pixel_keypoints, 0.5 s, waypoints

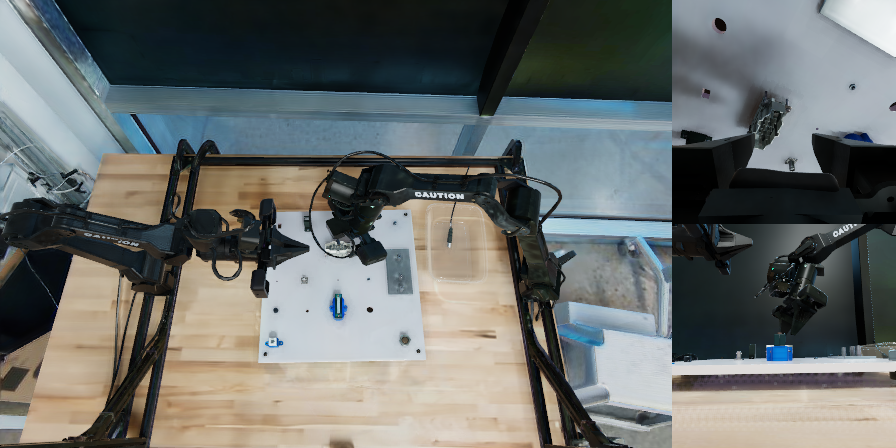R 27 50 1017, -30 58 75, 44 79 -43, 55. Camera 1033, -1 -43 -90

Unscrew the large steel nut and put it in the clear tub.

R545515469527532483526570480
